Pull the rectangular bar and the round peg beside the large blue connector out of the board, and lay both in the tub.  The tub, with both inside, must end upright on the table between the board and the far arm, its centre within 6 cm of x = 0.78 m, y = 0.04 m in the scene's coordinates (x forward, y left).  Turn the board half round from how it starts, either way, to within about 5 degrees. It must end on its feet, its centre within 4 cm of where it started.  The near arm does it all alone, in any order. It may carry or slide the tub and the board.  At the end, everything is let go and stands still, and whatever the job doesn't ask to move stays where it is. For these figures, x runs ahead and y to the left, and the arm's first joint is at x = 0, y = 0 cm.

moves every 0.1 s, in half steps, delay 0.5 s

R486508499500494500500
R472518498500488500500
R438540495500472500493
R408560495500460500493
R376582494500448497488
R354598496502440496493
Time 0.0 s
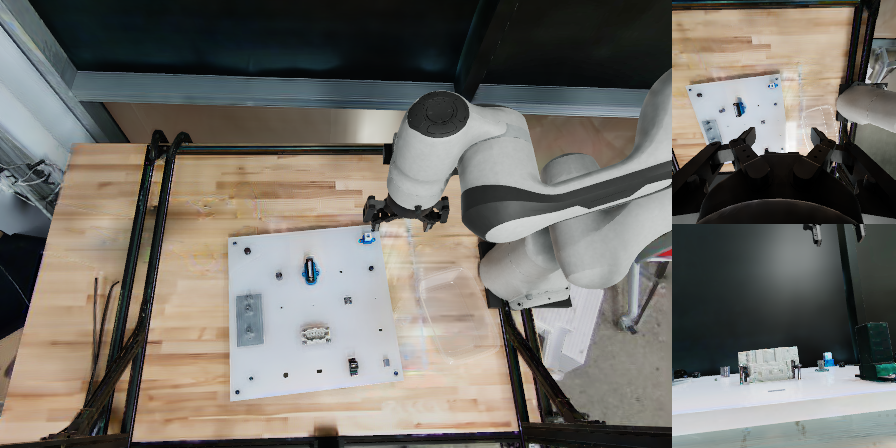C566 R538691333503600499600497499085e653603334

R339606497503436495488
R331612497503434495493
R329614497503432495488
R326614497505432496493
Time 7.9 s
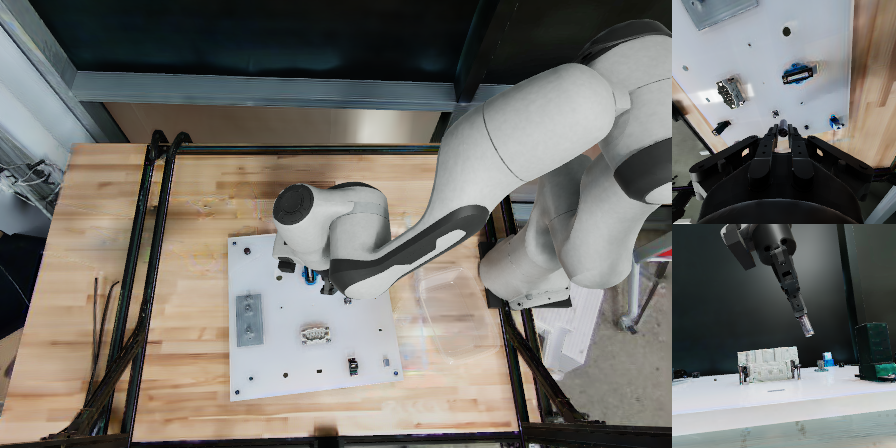C566 R518731319530595497511500599016e595599331

R670496483509460474490
R634494490509468479490
R602492496508476485490
R562488502505486490490
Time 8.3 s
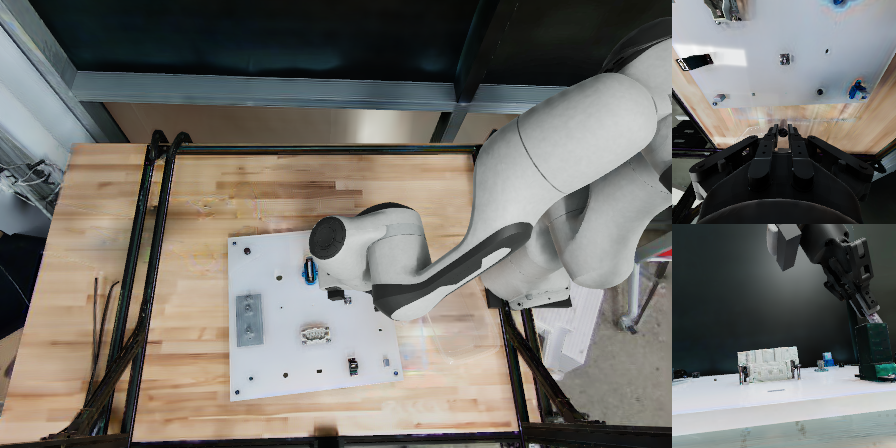C566 R546733313546589504489501599016e604597329

R536486506503494495490
R519486507
R514486507
R514486507
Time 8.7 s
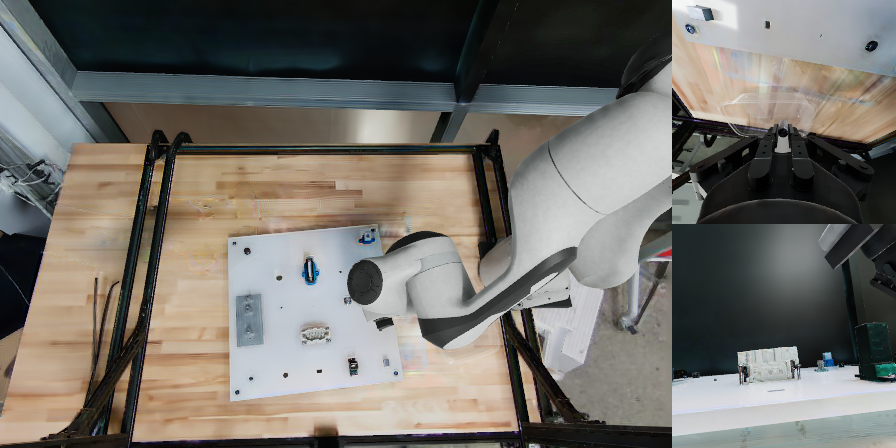C566 R566735310555582516471501596016e610596328

R514486507
R512488505
R508492503
R505496503
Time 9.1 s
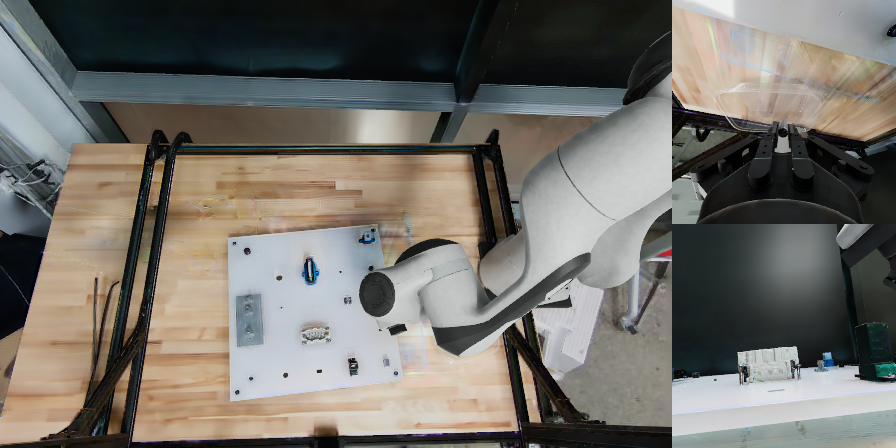C566 R569735310555581518468501595016e612596328

hold
hold
hold
hold
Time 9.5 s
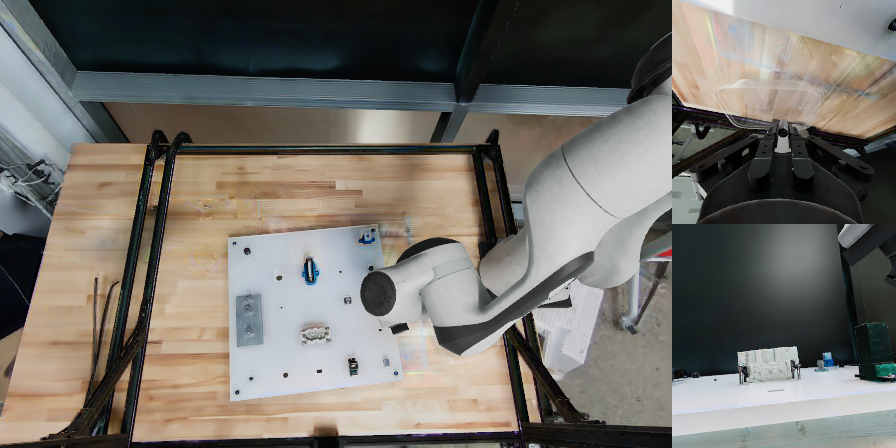C566 R571733310556581519468500595016e613596328

hold
R503512500
R506524500
R514552504500498500490
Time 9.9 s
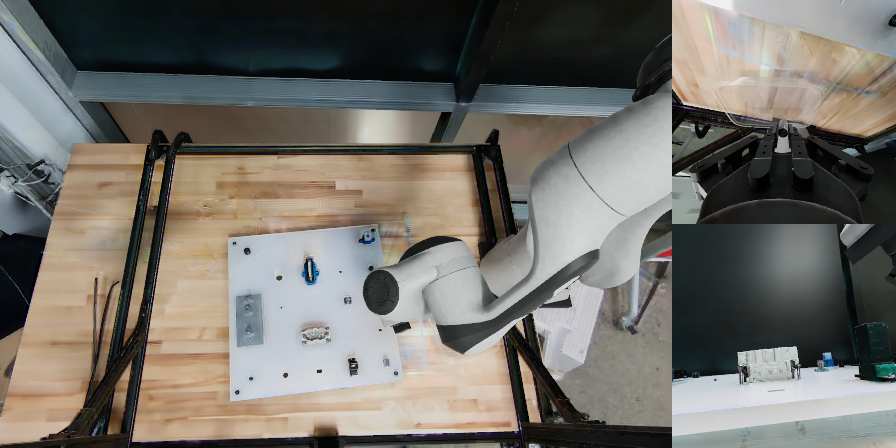C566 R571733311556581519468500595016e614596329

R518578506
R521596506
R522602507500496500490
R514588504
R506574500
R497550500
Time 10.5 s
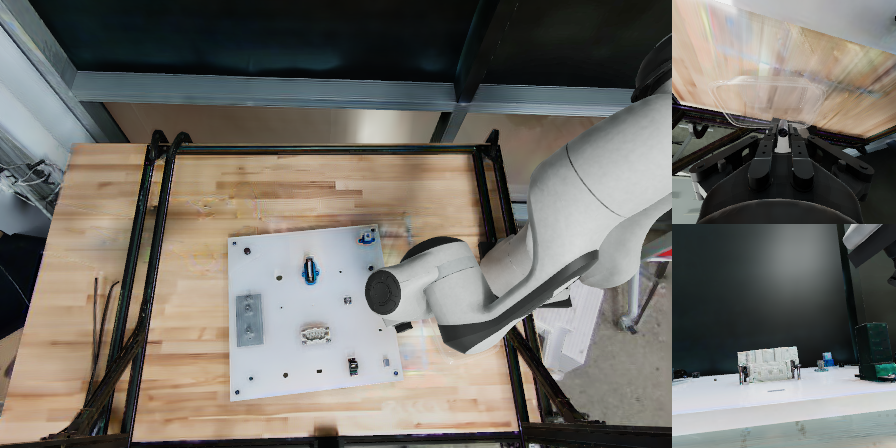C566 R573736311556581519468500595016e612596328

R492532499
R489520499503496503521
R486514499503496503521
R486512499503498503521
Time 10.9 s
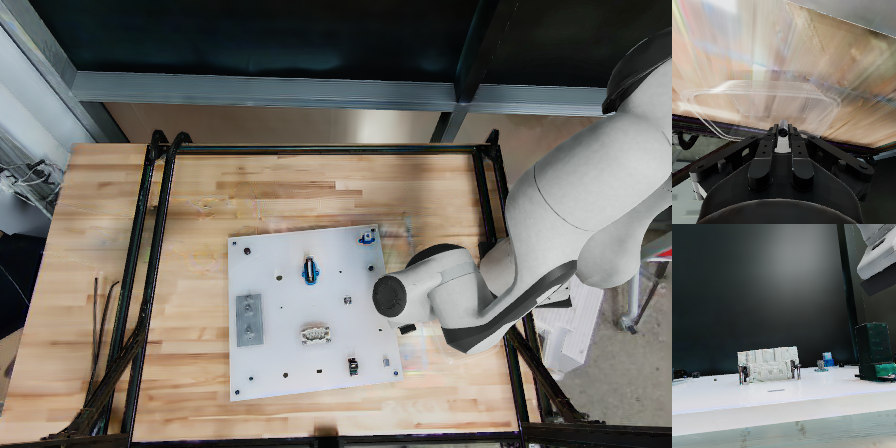C566 R577748312556581518468501595016e604597326

R486512499503498503512
R487512498
R492510497
R495508497
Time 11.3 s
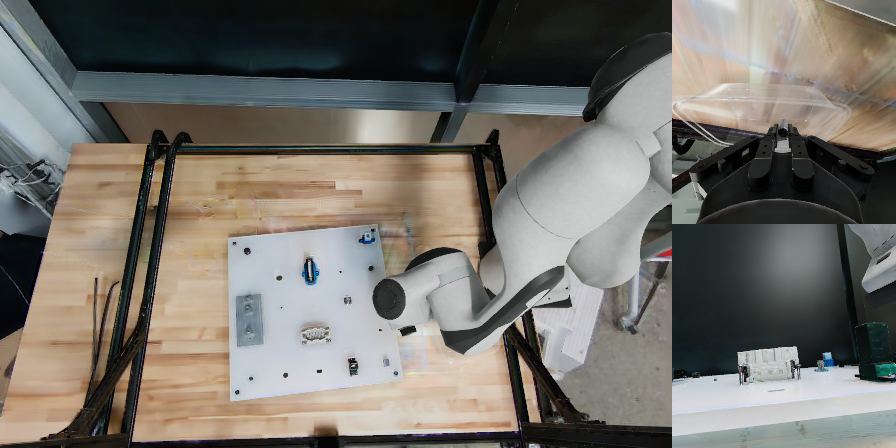C566 R578750312557580519467501594024e600598325

R497504497
hold
hold
hold
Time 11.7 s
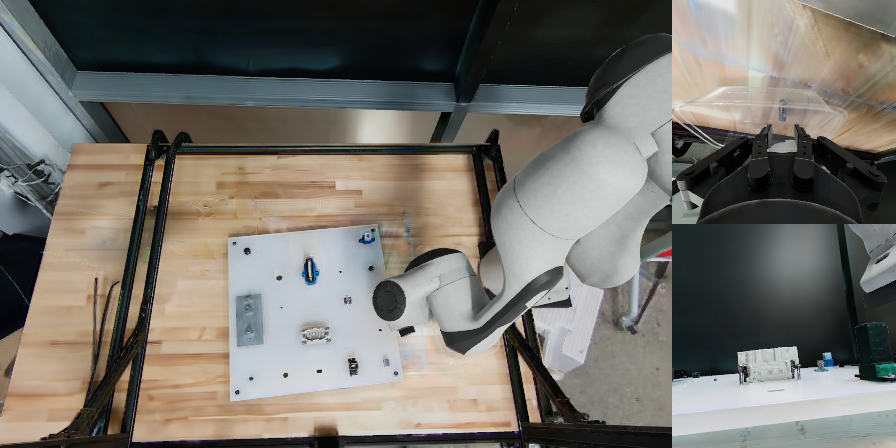C566 R576751312555581520466500594036e599598325

hold
R496484501498500504500
R489470499497500505500
R475436495495500512500
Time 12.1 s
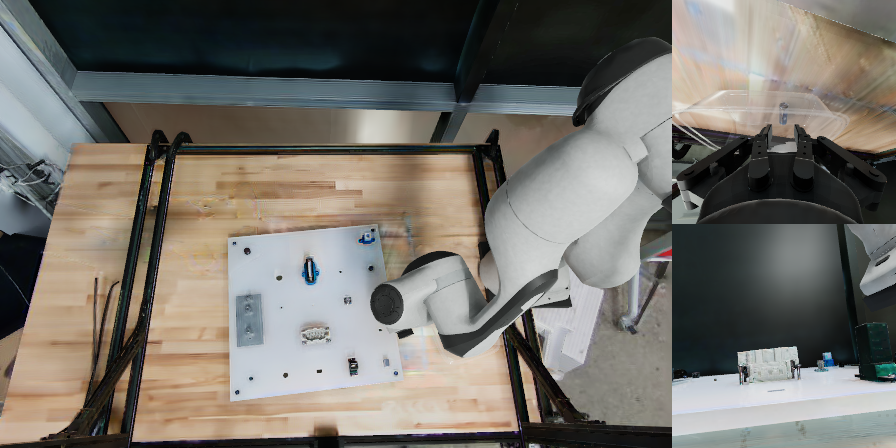C566 R576752312556581520466500594036e598599324

R464404492492500518500
R442386466489504528500
R422380443486508536500
R409404412483514541500
R406430391484518543500
R403458378484520543505
